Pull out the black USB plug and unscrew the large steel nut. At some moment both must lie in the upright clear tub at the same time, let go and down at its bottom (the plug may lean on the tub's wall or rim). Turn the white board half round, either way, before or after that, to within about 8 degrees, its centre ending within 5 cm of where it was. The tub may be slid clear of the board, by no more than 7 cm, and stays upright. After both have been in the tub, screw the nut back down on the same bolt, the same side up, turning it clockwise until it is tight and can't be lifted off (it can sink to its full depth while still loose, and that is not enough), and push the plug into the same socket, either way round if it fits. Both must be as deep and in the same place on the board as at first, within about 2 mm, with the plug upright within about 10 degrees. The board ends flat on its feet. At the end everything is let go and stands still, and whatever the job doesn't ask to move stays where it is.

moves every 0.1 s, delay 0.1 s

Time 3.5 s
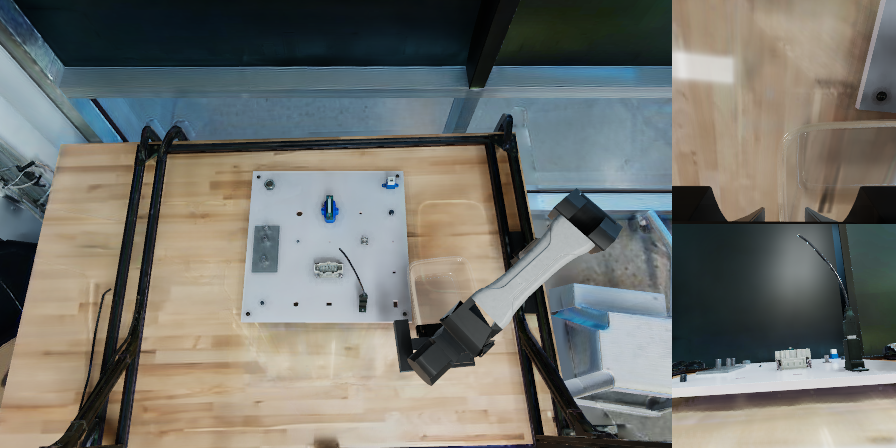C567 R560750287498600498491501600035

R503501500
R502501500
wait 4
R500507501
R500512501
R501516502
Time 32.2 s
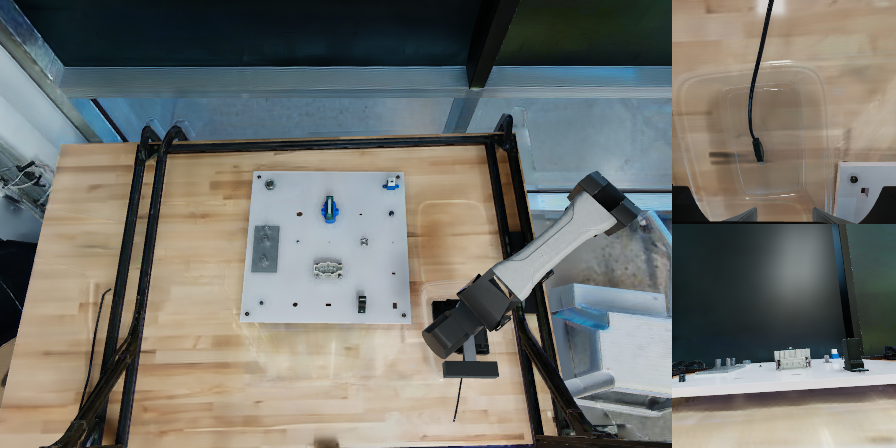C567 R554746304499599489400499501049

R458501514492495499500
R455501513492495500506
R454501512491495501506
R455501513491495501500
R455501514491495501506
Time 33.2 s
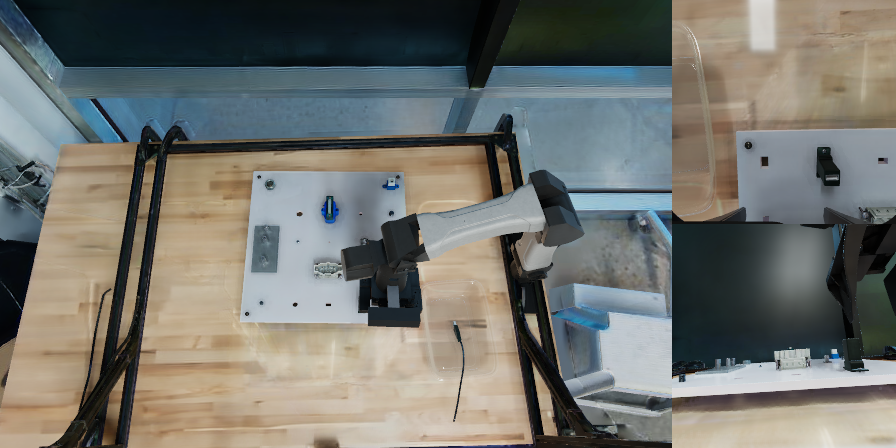C567 R521745319499595469400500503071

R456507516491497501500
R456510516491497501500
R459511515492497501500
R470510510494497501500
R475510508495498501500
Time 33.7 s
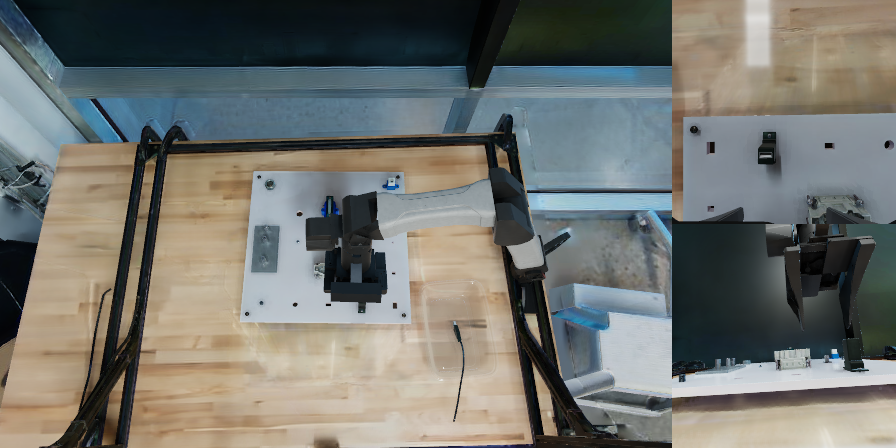C567 R505747325498592460400499502071

R479511508496498500500
R478512509496499500500
R481514510497499499500
R484513508
R486511507
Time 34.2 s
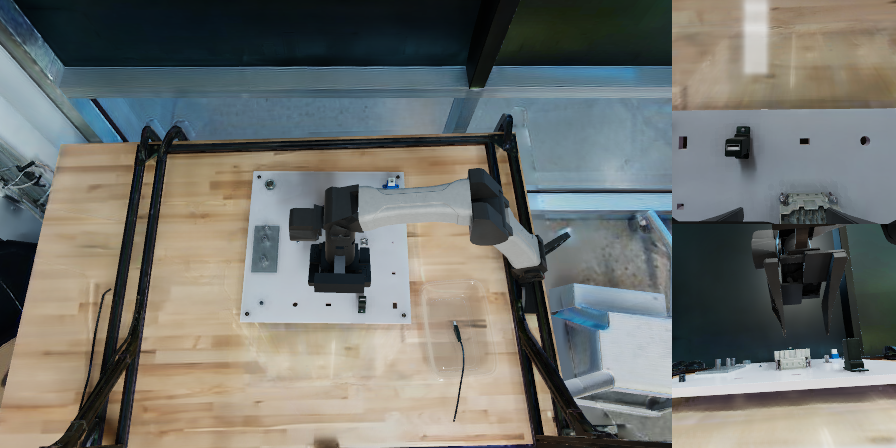C567 R499749327499590457400500502071

R487511507498499500500
R488511507
R488512508
R489512508
R491511506
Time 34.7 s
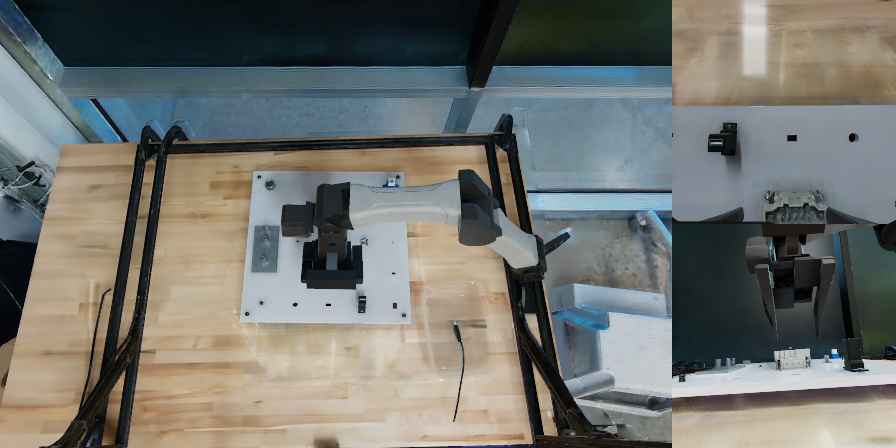C567 R496749328498590456400499502071

R494510505
R496509504
R496509504
R496509504
R496509504
R497508504
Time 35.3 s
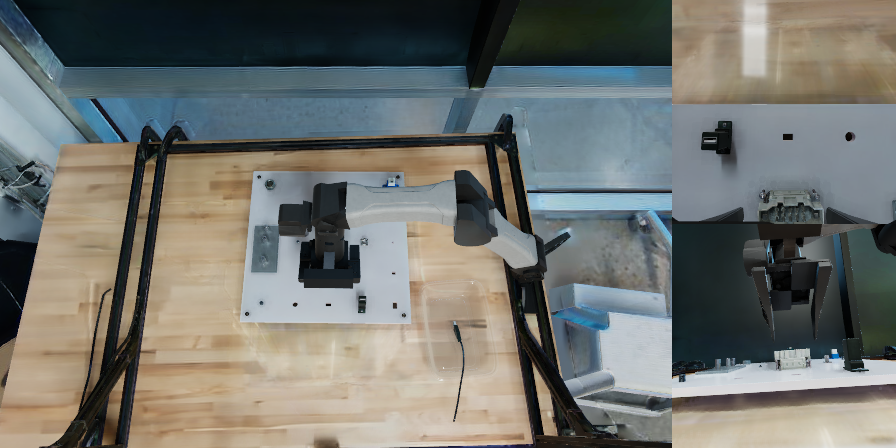C567 R495751329499589455400500501071

R498505503
R498501501
hold
hold
hold
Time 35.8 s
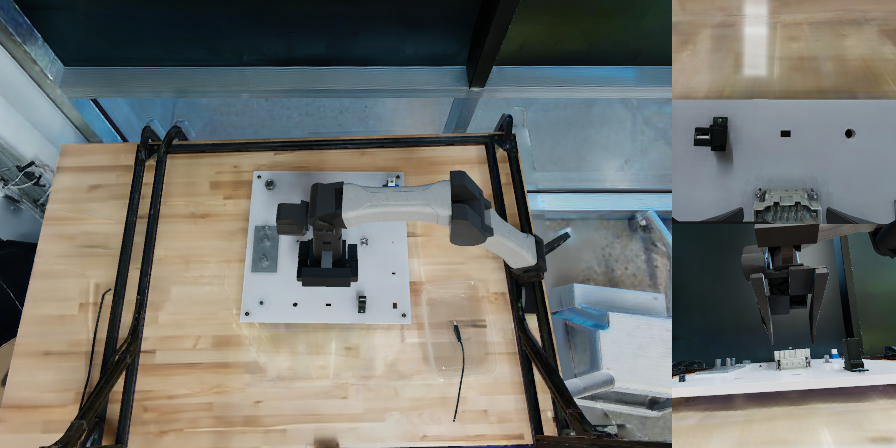C567 R494752329499589455400500501071

hold
R501503502499500500500
R501506503
R502510503498500499500
R502514502
R503518501
R504521500
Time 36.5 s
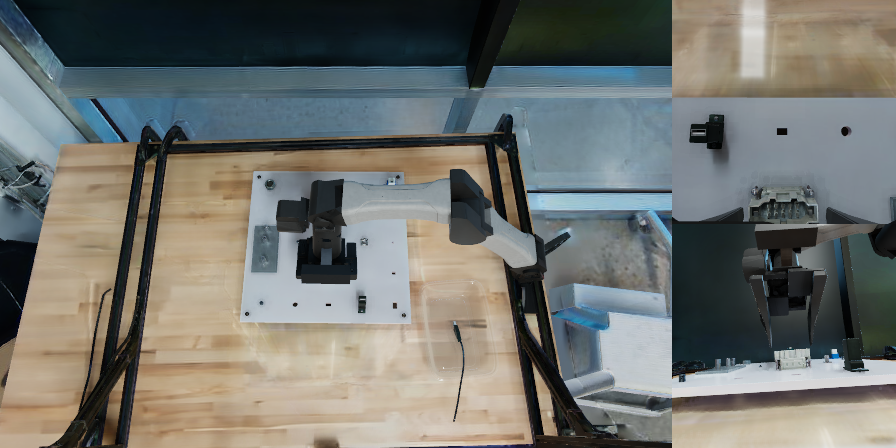C567 R493753330498589454400498501071

R505520500
R505519500
R505518500
R504518500
R505518500
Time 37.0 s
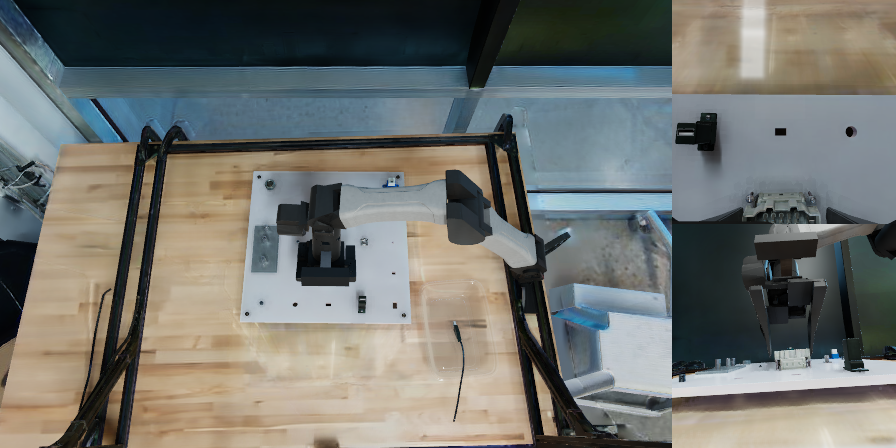C567 R493757330498589454400498501071

R505515500
R506512500
R505509500
R505509500
R505509500
R505509500
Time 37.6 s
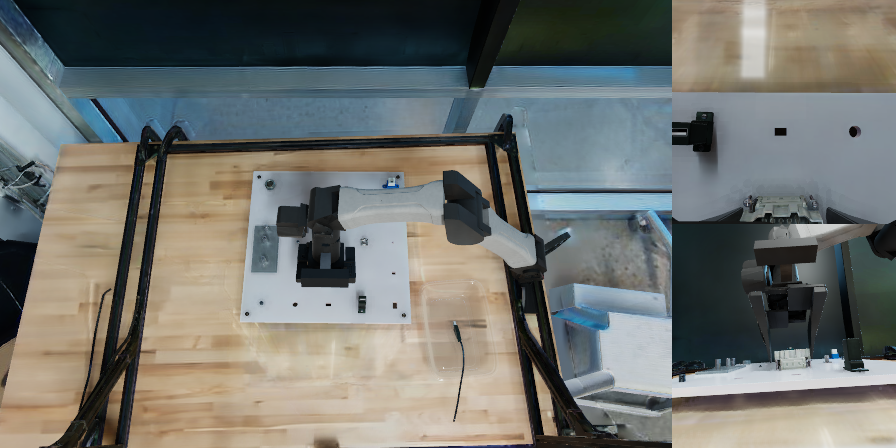C567 R493759330499588453400499501071

R504507500
R502504500
R501502501
hold
hold
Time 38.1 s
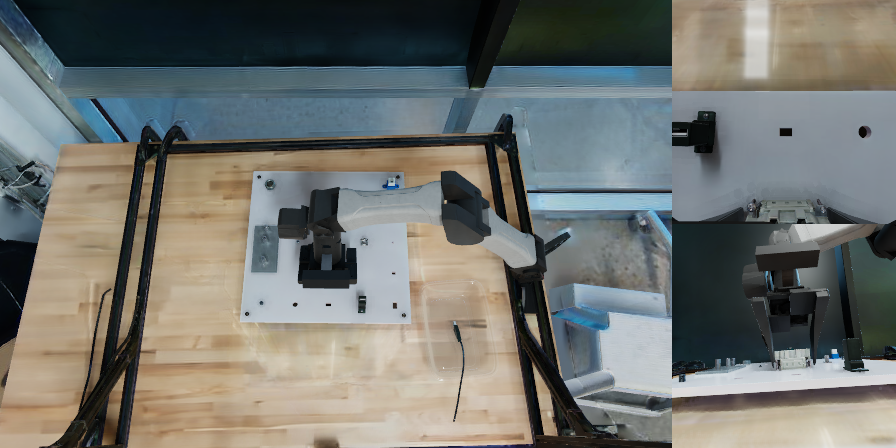C567 R494761330500588453400501501071

hold
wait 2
R500500500500500500460
R500500500500500500460
R501500500500500500460
R501500500500500500460
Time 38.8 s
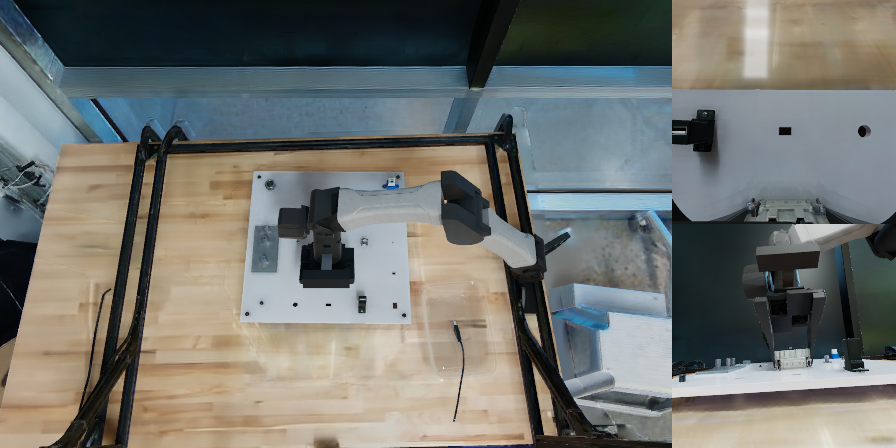C567 R494761330500588453400500500061

R501499500500500500460
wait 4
R497488499498500502490
R493476498495500505490
R488464497493500507490
R484454496492500510490
R481454495493500511490
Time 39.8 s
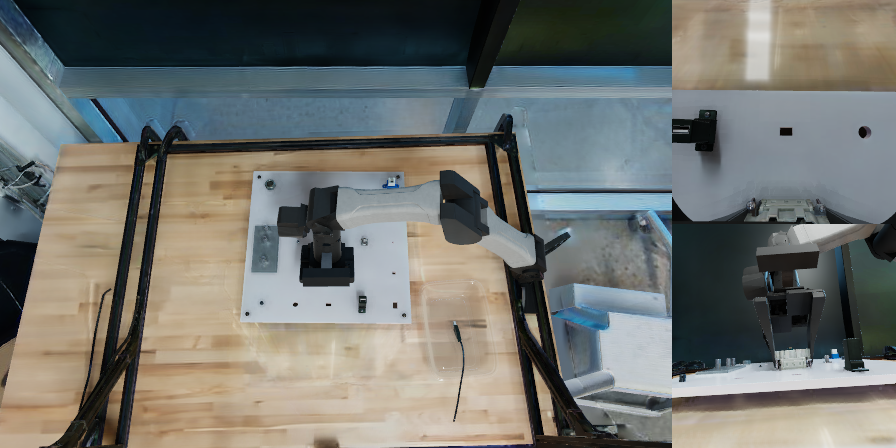C567 R494761330502587451400502499060

R480455494494501512490
R477455493495504512490
R475455491495506512490
R471453490494510513490
R469451490494514513490
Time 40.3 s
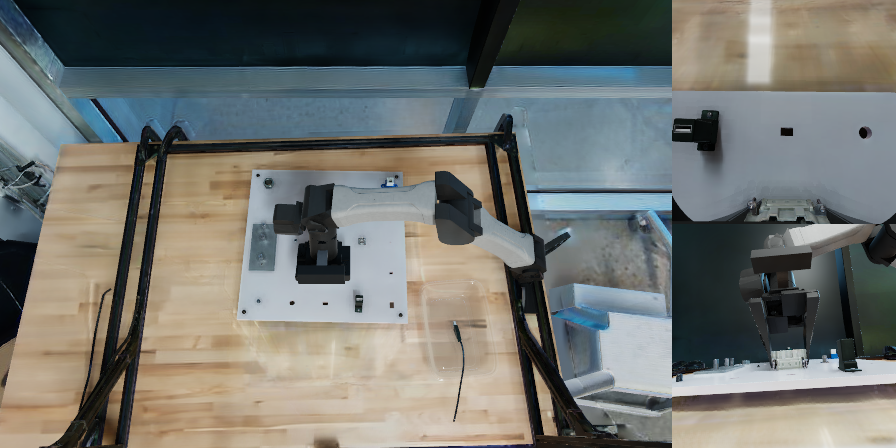C567 R492761331501587450400502501060

R466450489494519512490
R463449488493522512490
R462449488493525512490
R462447488493526512490
R462446489493527511490
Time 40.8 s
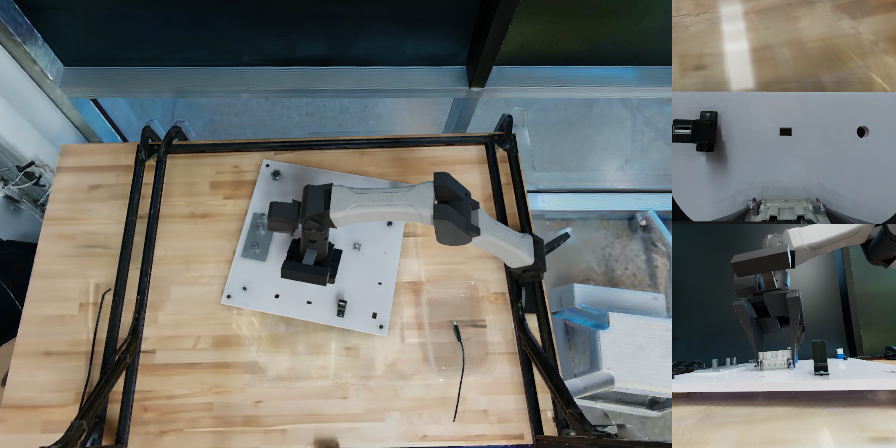C567 R484760331487586451403500525060

R463446491494527511490
R464445493494527511490
R464444494495527511490
R464443495495527511490
R465442496495528512490
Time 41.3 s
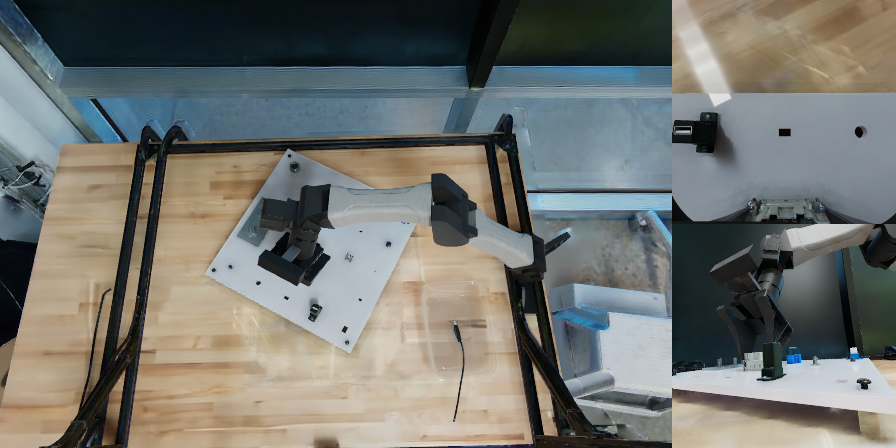C567 R477760332475586456413500550060

R466441497495528512490
R467441499495528512490
R467440501495528513490
R467439502496529513490
R468438504496529514490
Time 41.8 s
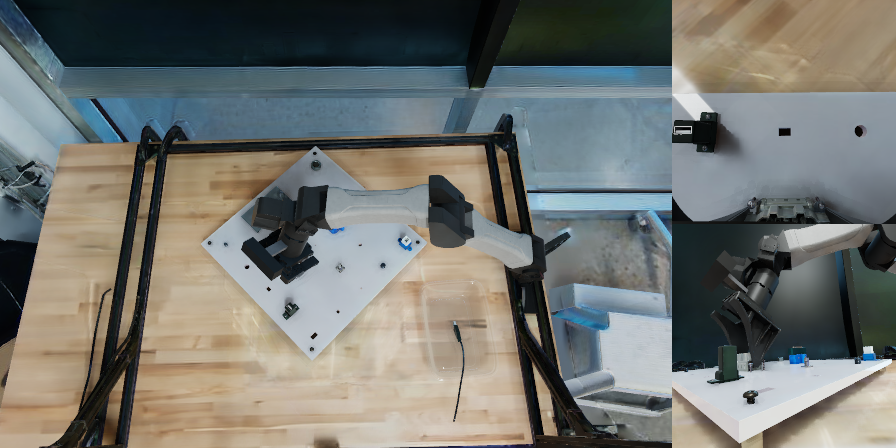C567 R470760335462586466434501575060

R468438506496529514490
R469437508496530514490
R469437509497530515490
R470436511497530515490
R471436513497531516490
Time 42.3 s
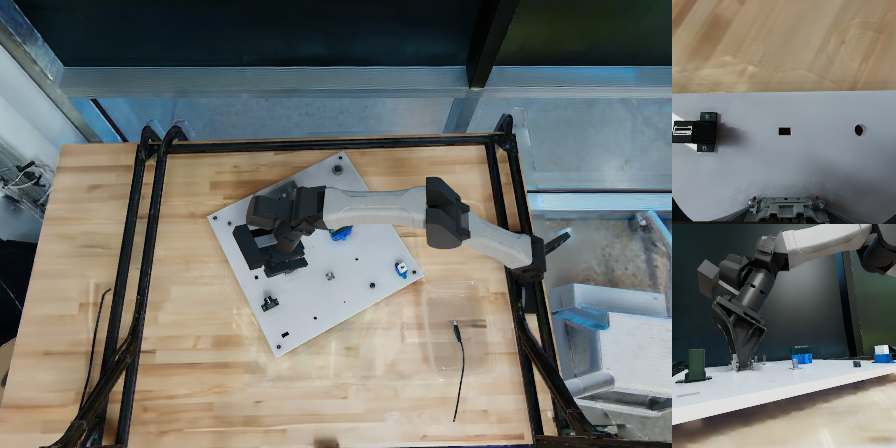C567 R465760339455587478458501591060

R472435515497531516490
R474435517497532516490
R475435519498532517490
R476435521498533517490
R477435522498533517490
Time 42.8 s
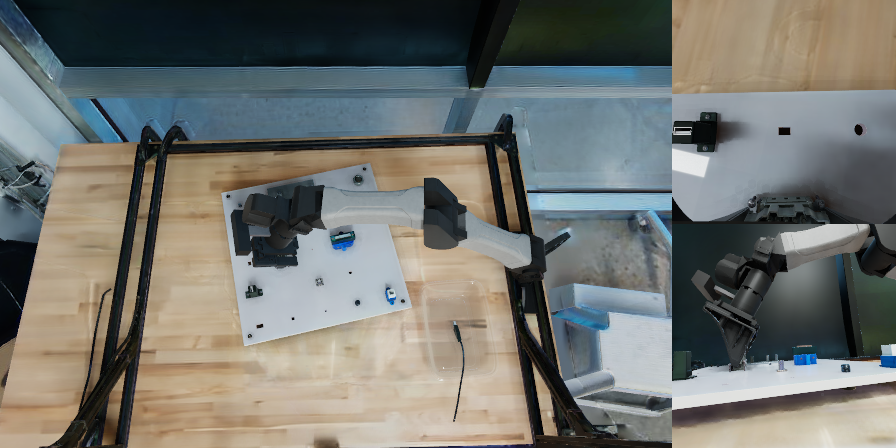C567 R463760343451587491485502599060

R478435524499533517490
R479435525499534517490
R481435526500534517490
R483436526500534517490
R484436526501534518490
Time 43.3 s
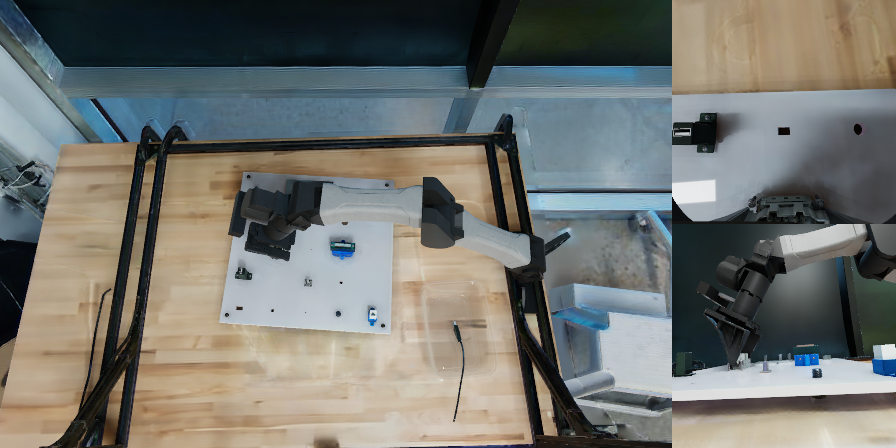C567 R463759349452587505515502599061

R485436527501534518490
R487437527501534517490
R488437528502535517490
R488438529503535518490
R488438529504535519490
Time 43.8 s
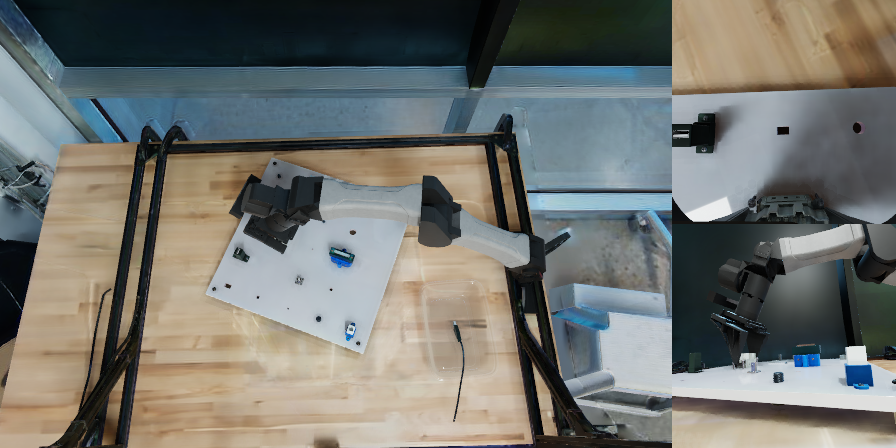C567 R465759355457588519544502590061

R490439529504535518490
R492440529504535518490
R492440530505534519490
R494441531506535518490
R497442532507535517490
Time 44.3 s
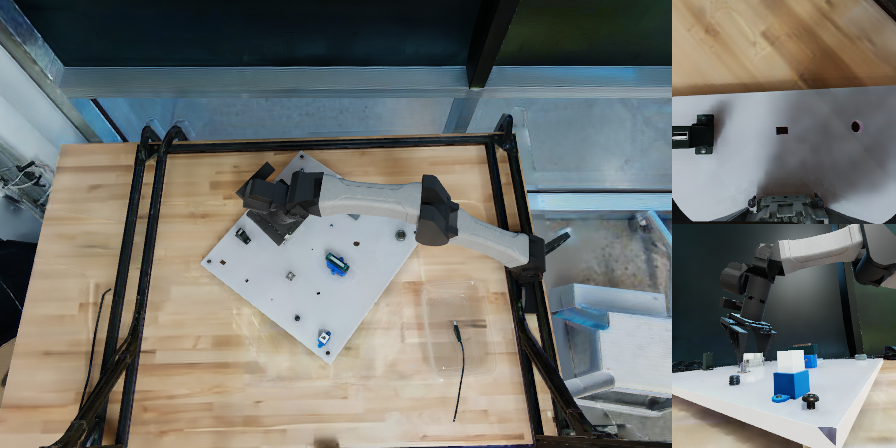C567 R468759360466589530568502573061

R498443534507535518490
R497444535509534518490
R501445536509535517490
R503446537509535516490
R503447538511534516490
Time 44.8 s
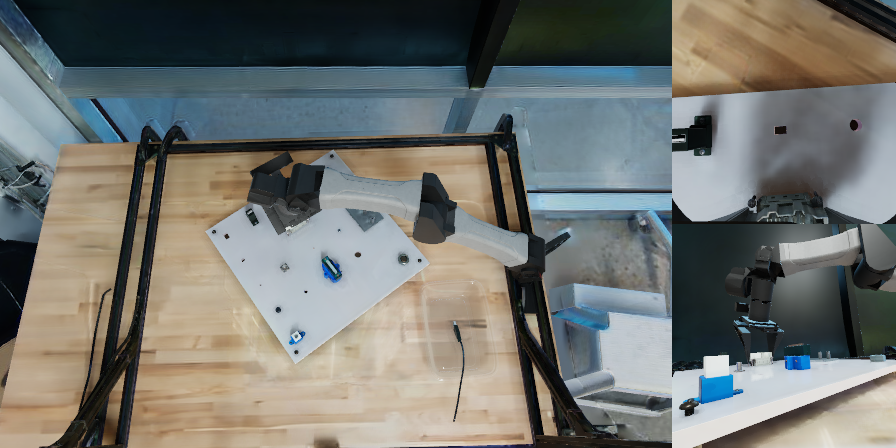C567 R473759365478590538588501548061

R503448539512533516490
R506449538512533515490
R508450538512533515490
R510451535513533514490
R512452533513532514490
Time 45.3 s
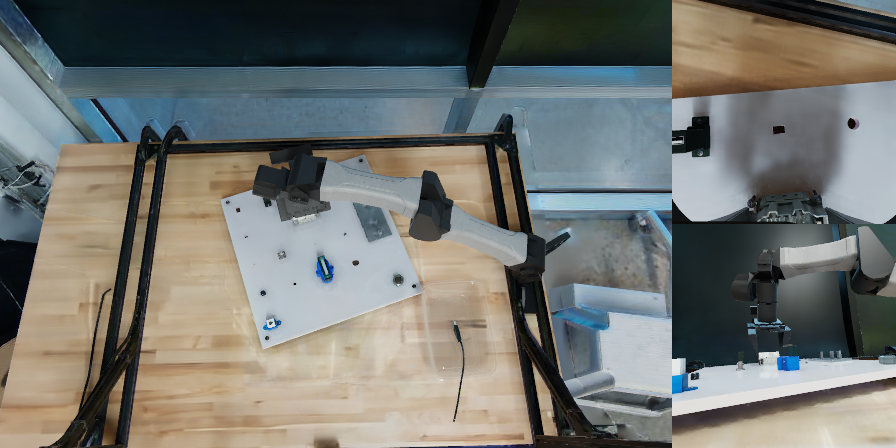C567 R480759371492590542598500519061

R513453530514532513490
R517454527513532512490
R512454526511527513490
R507454526510521513490
R504462522508514510490
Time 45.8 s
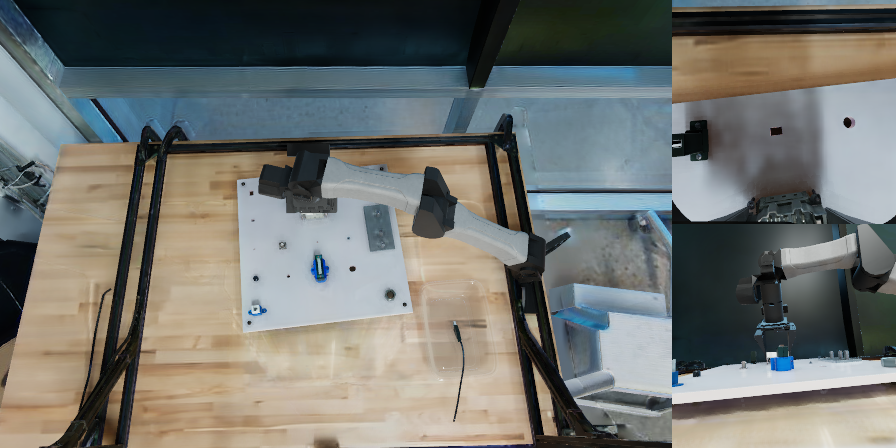C567 R485759373502589545600499498062

R503469518507510508490
R502476514506508507490
R503481512505506506490
R503485510504505504490
R504488509503504503490
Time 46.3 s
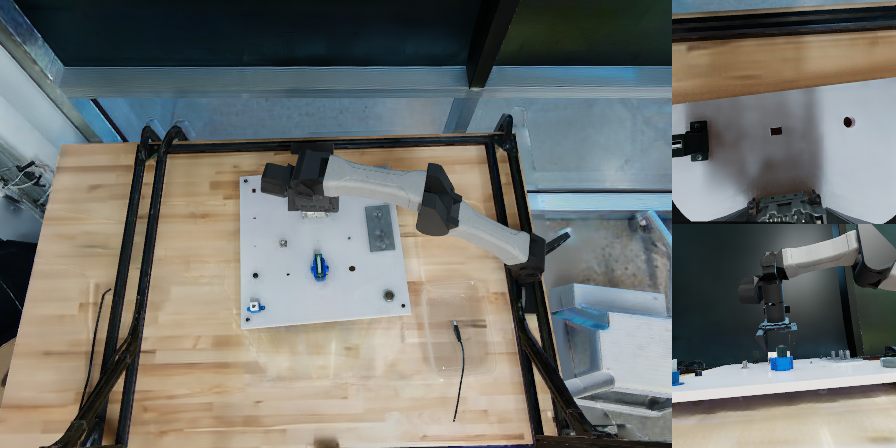C567 R485759373501589545600501496062

R504491508502504502490
R505493507502503501490
R505496506501503501490
R506499505500502500490
R506501504
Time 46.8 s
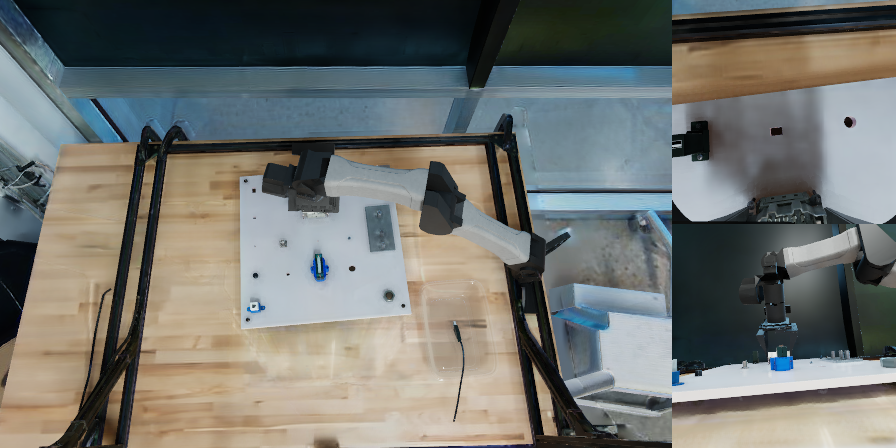C567 R485759373500589546600502496062

R506501503
R506501503
R506501504
R506501504
R506501504
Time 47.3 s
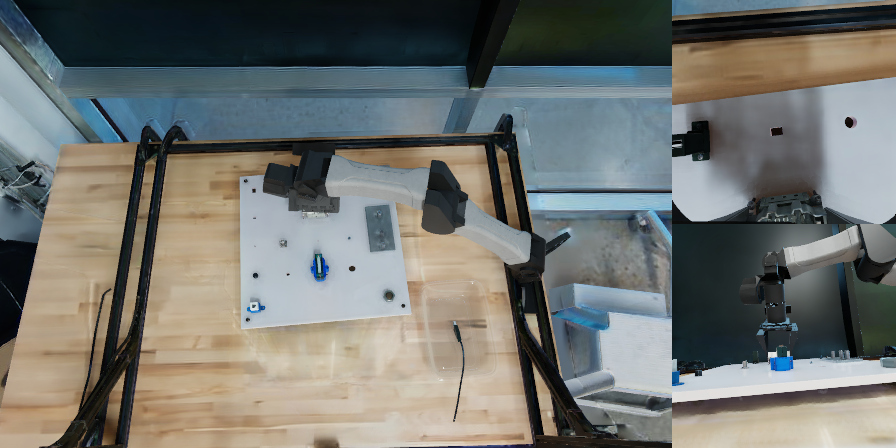C567 R485759373499589546600503496062

R506501504
R506501504
R506501504
R506501503
R506501504
R506501503
R506501504
R506501503
R506501503
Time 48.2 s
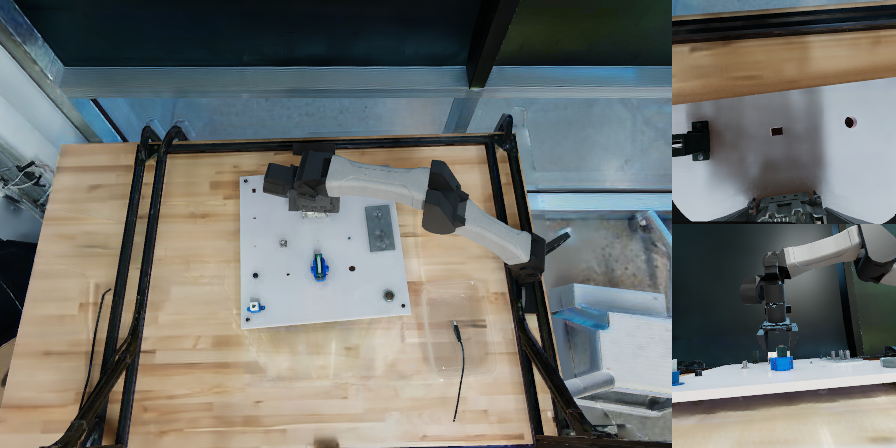C567 R485759373499589546600503496062

R503500501499502498514
R500498499
R498496500500502499513
R494494501
R495481499501499503500
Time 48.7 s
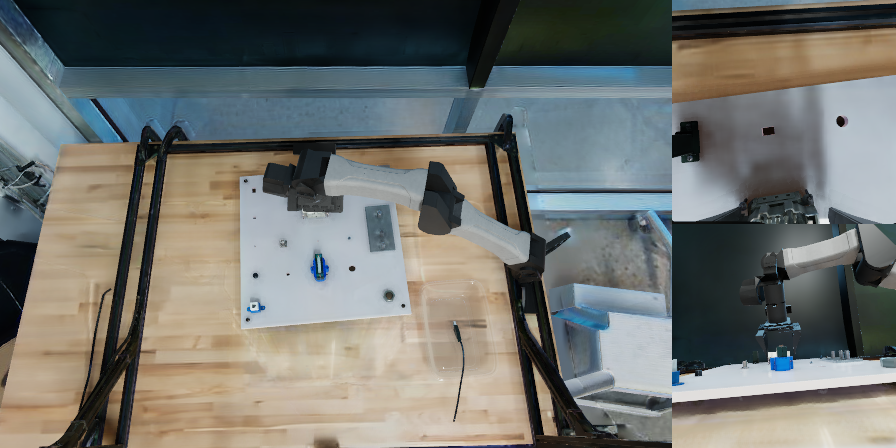C567 R487759373503590544600499495075

R496469497502498505500
R502466488500492503500
R509467479498485499500
R517465469496478498500
R523464462495473497500
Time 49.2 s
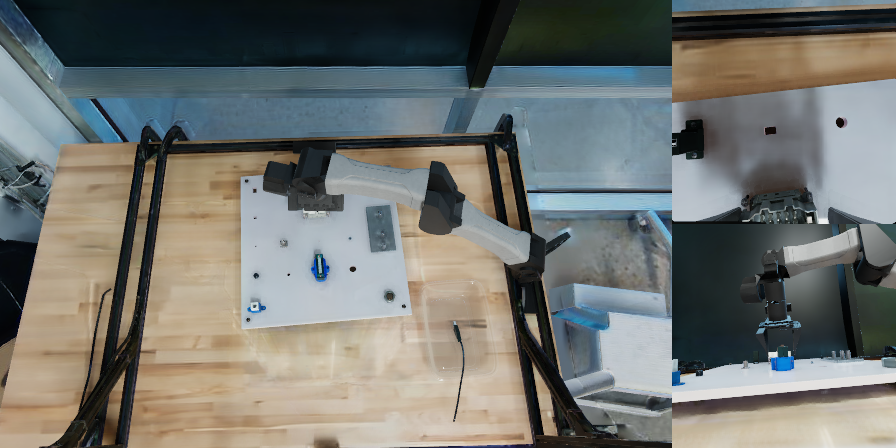C567 R489757372502590544600497500075

R523465456494469497500
R522468454494468496500
R521474457494467496493
R515478462494469498494
R513479465494470499495
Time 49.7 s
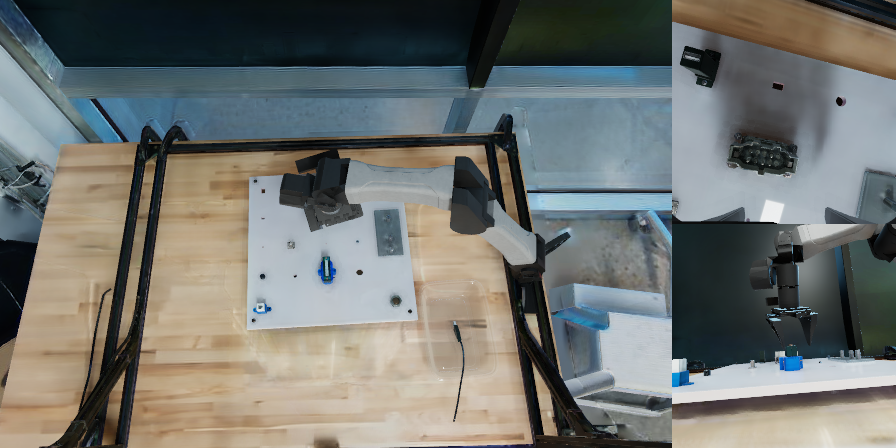C567 R500752359498594535593489534066

R512479466495470499500
R511479466495470500492
R511479466494470501500
R511480466494470501494
R512480467494470500500
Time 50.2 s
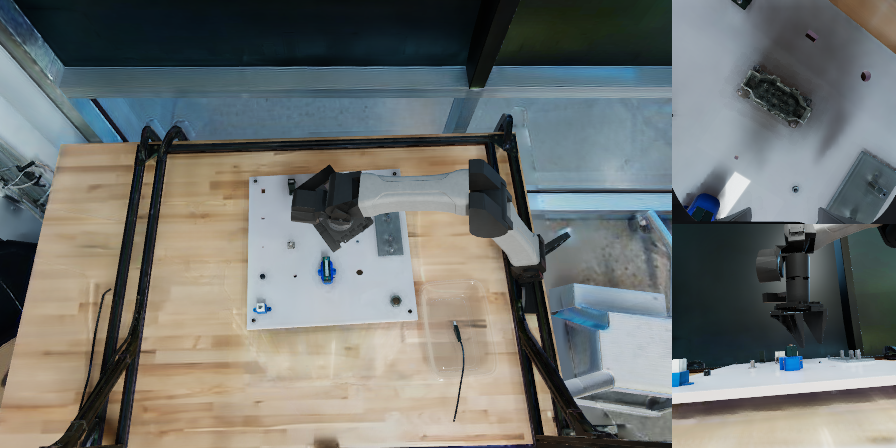C567 R507752349496596526577487563057

R512481467494470500494
R511482467494470501500
R511482467494471501493
R511482467494471501500
R512482467493471501493
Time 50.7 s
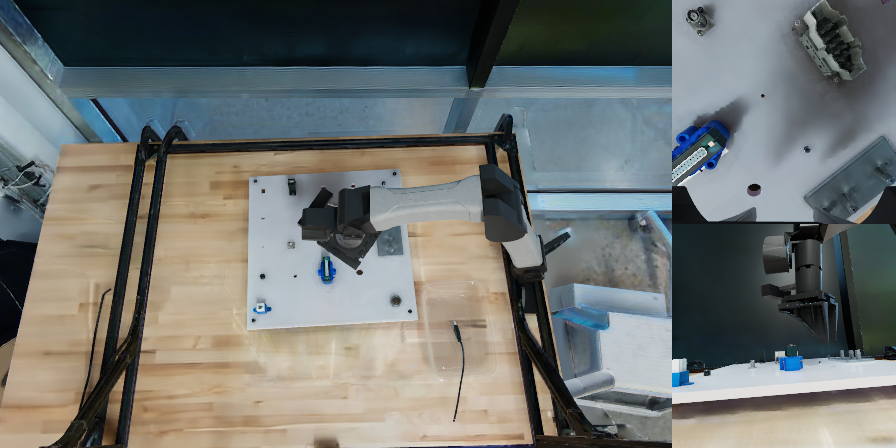C567 R514752338496598517551488585045

R513483467493470501500
R513485467493470501494
R513488467493471501500
R512491469493472501500
R510492472494475502500
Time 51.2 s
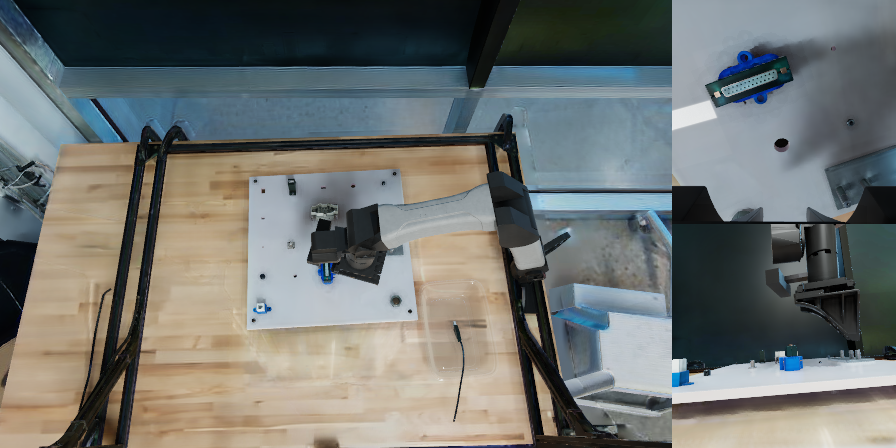C567 R522753328500600507521493598037

R507491475495478503500
R505490478495482504500
R503490481496485504500
R501489484496487504500
R500489485497488505500
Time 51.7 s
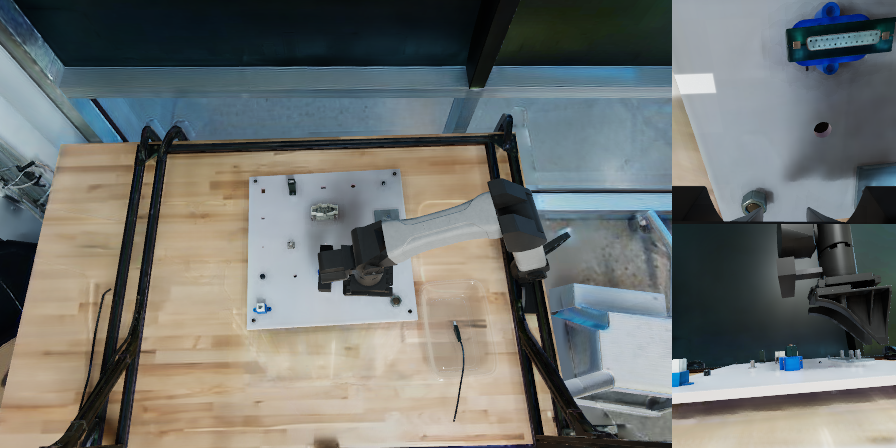C567 R526755323503600502502497600037

R499490485497489505500
R500490484497489505500
R500489484497490505500
R499488487497492505500
R496486489497494506500
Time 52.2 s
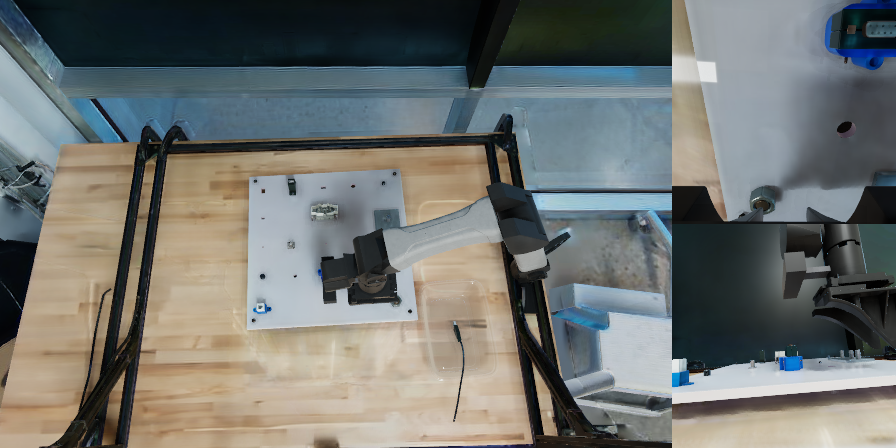C567 R528757320505600501494500600037

R495486491498495506500
R494485491498495507500
R495485492498496506500
R495485492498496506500
R495488493499497505500
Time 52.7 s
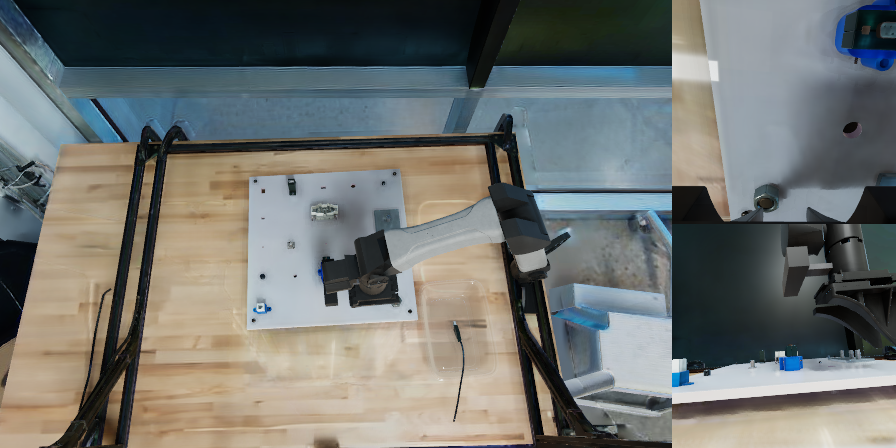C567 R528755319502600499491501600037

R496492495499498504500
R496496497
R496497499
R497498500
R497498500
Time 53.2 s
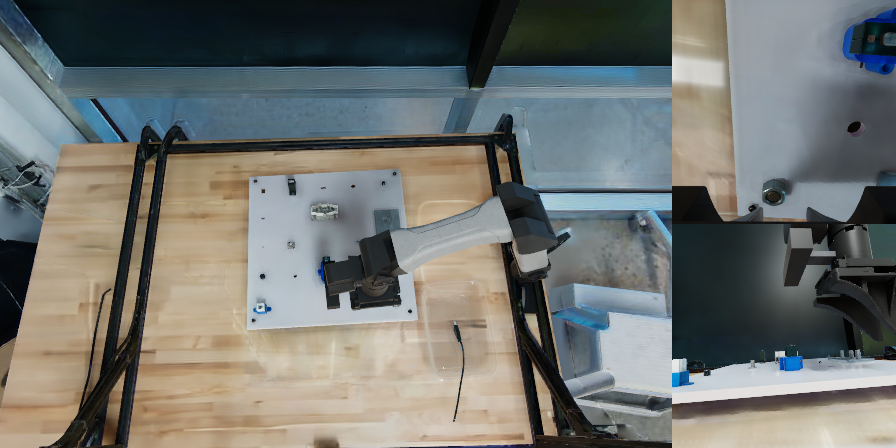C567 R528754318500600499489501599037

R497498499
R497498500
R498498500
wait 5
R503500498
R506500496
R509500495501501499500
R512502495
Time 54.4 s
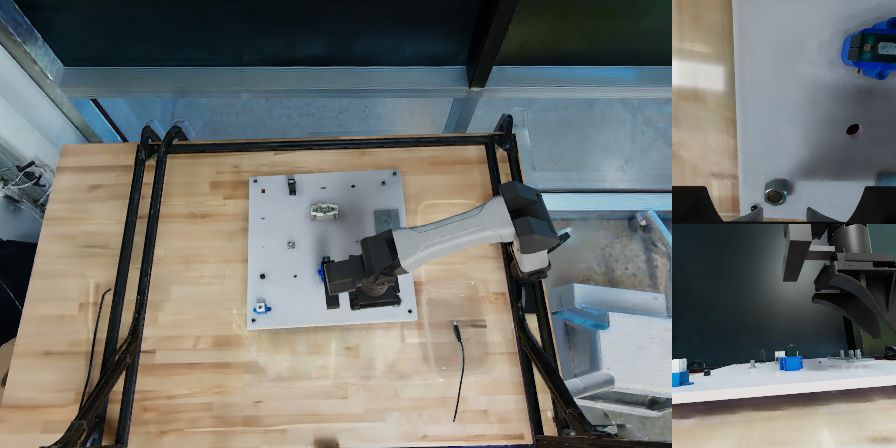C567 R527752317497600498488502599037

R514505496502502497500
R517507497502503496500
R516508499502503496500
R513508500502503496500
R510508502502503496500
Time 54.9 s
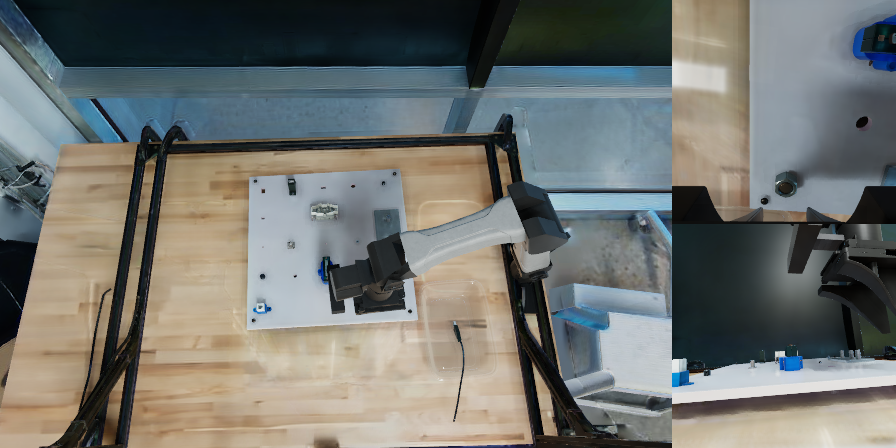C567 R529751315496600498489502599037

R509508502502502496500
R509508502502502496500
R509508502502502496500
R508507502502501497500
R505505501
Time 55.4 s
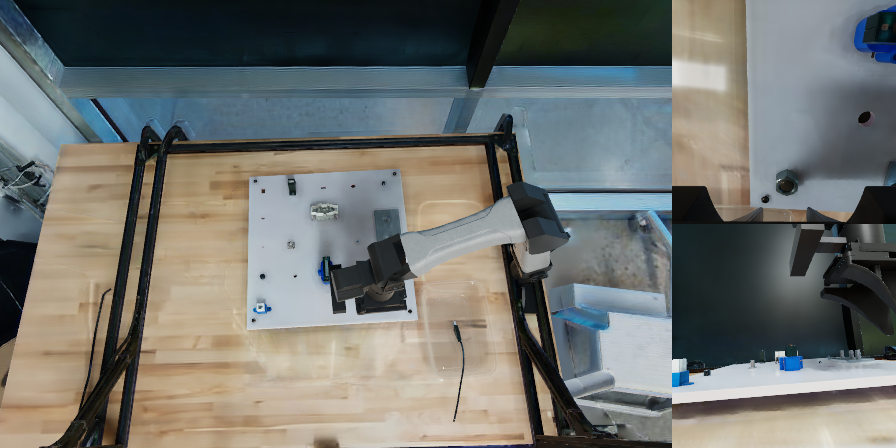C567 R531752315498600498490502599037

R503503502
hold
hold
hold
hold
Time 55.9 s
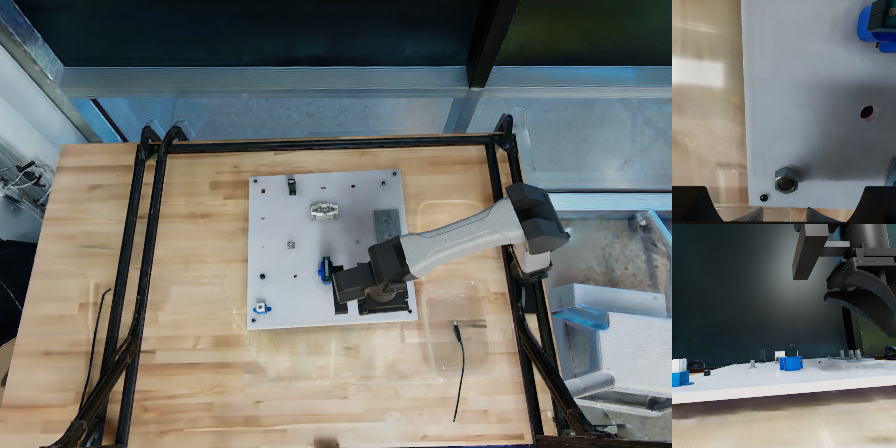C567 R531753315499600499490501600037

hold
R499506500
R499512500
R501511501
R502512501
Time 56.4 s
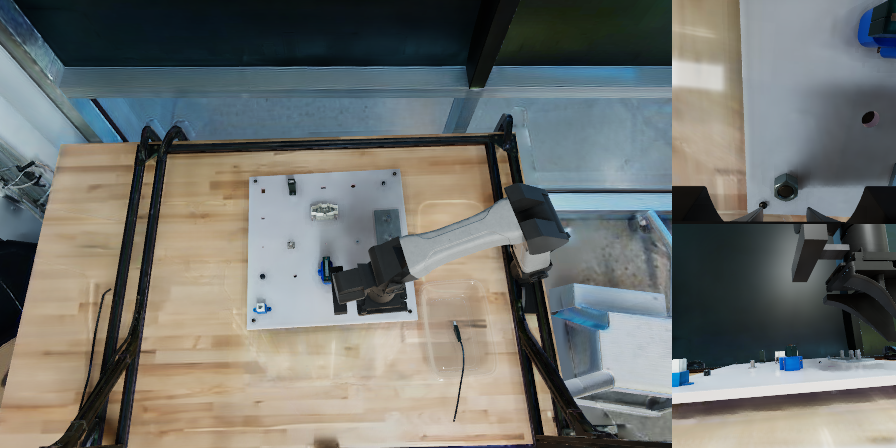C567 R531755315498600499490500600037

R501512501
R501512501
R502510501
R501511501
R501512501
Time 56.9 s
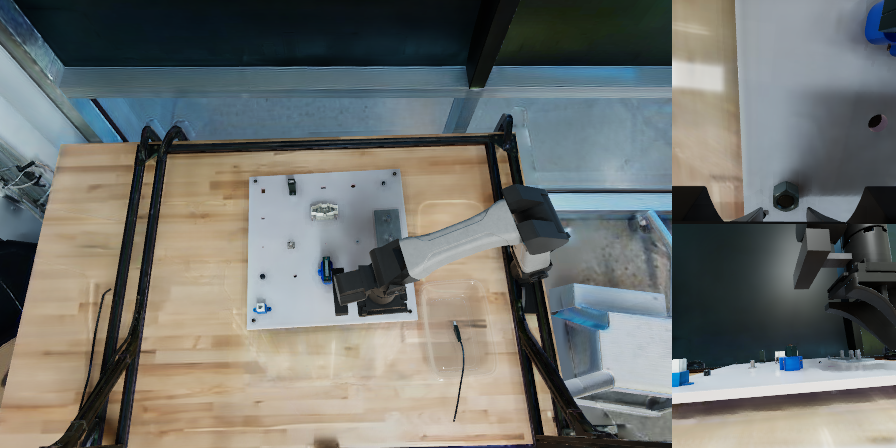C567 R531758315497600499490501600037

R501514501
R502513501500501497500
R502511501500501497500
R502510501501501496500
R502509501501501496500
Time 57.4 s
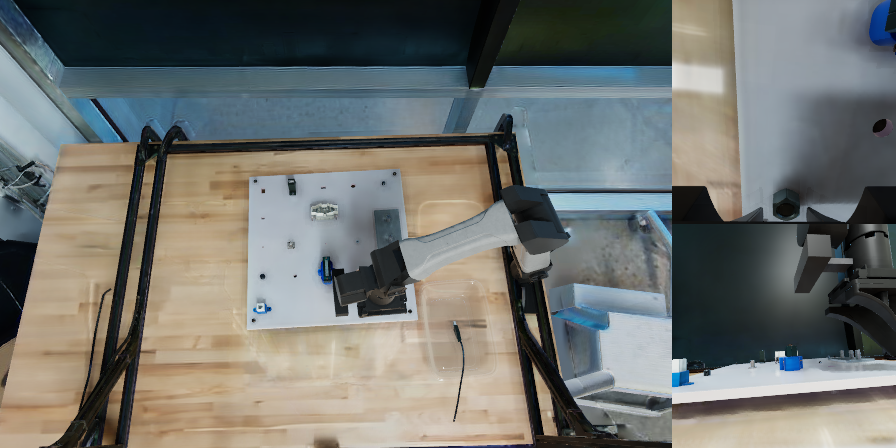C567 R531760315496600499490501600037

R501508501501500497500
R501508501500500497500
R502508501500500497500
R501507501500500497500
R501505501
R500502500
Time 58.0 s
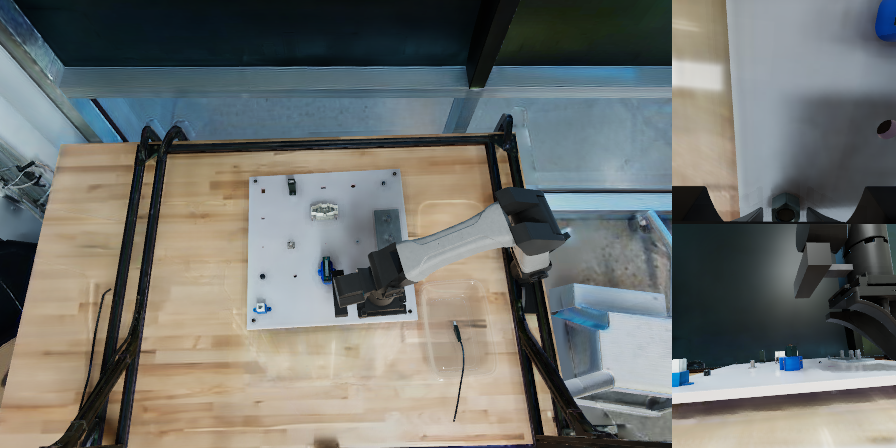C567 R531761315499600500491500600037

hold
hold
R500499499500500500462
R500499499500500500462
R500499499500500500477
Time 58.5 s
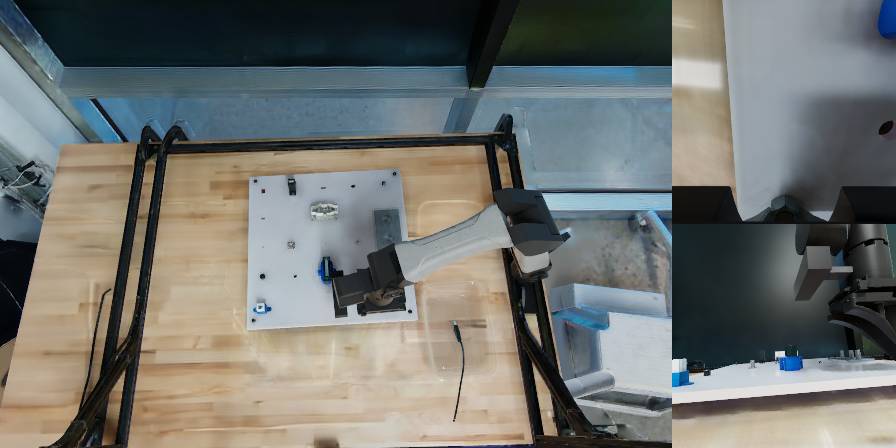C567 R531762315499600500491500600021

R499499500500500500480
R499499500500500500480
R499499500500500500480
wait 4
R499500500500482500490
R499499500500464501490
R499499501501449501490
R499500501501440501490
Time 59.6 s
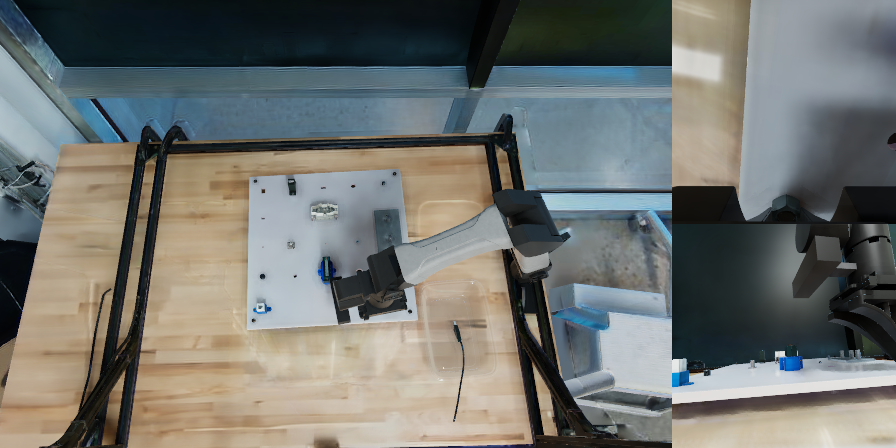C567 R531762315500600499474501597021

R499500501501437501490
R500500501501436501490
R500500501501435501490
R500500501500435501490
R500499501500453501490
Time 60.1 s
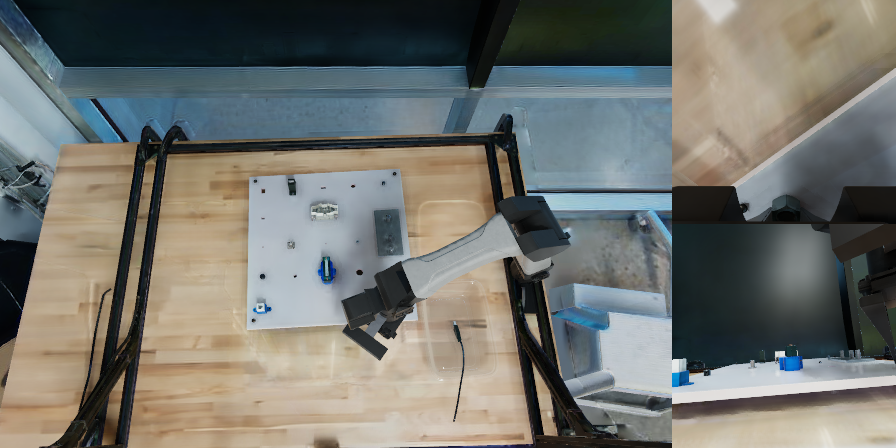C567 R532762315501600501411501546021

R500499500499471501490
R500496500499484502490
R500494500499491502490
R500491499499493502490
R500487499499495502490
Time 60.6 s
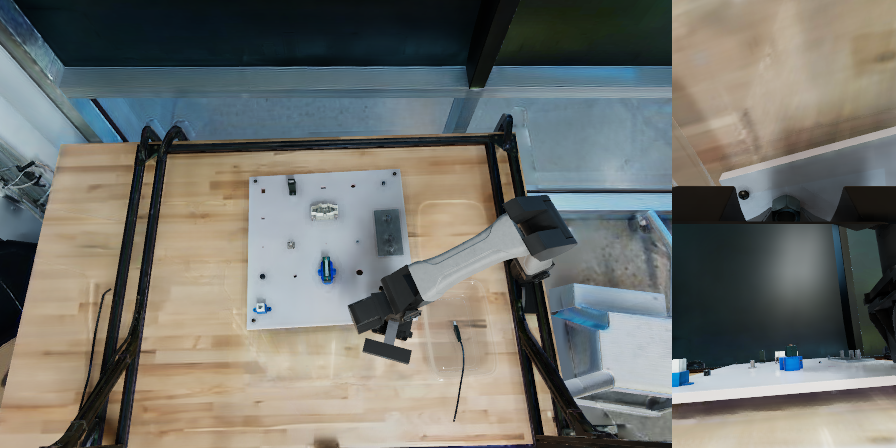C567 R532762315502600501403502526021

R500483499499496503490
R498479498499497504490
R498481498499498504490
R498483498499498504490
R498486498499498504490
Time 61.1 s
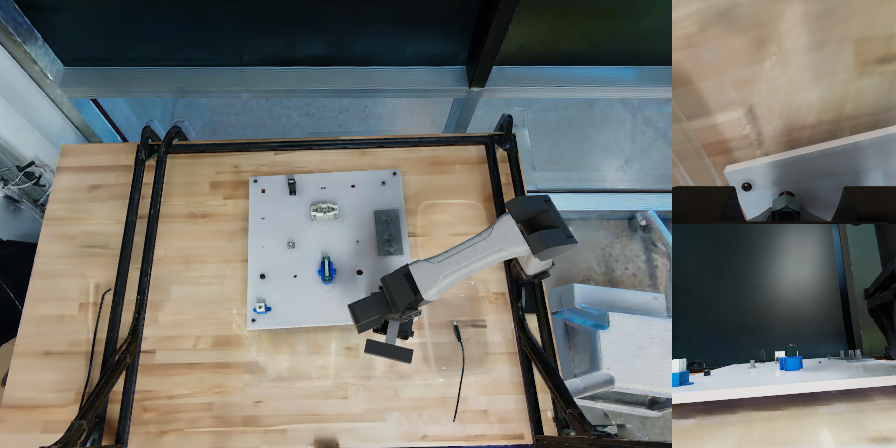C567 R532760315503600501403503524021

R498487498499498504490
R498488498499499505490
R498488498498499505490
R499490499499499504490
R500494500
